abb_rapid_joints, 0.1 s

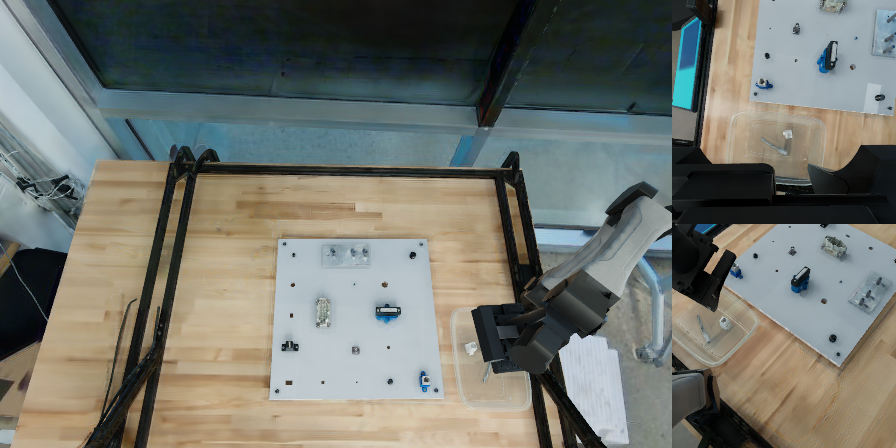R joints 46 65 59 -70 13 36, 137 125 142, 33 3 -94, 14 -99 1, 74. Camera 499 298 1039, -1 -44 -90, -100 -1 2
MoveAbsJ [46.0,64.6,59.2,-69.7,12.6,36.2], vmax, fine, tool0;
g_MoveTo 74.0;

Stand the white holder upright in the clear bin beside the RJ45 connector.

MoveAbsJ [46.3,64.2,59.5,-70.0,12.5,36.3], vmax, fine, tool0;
g_MoveTo 73.9;
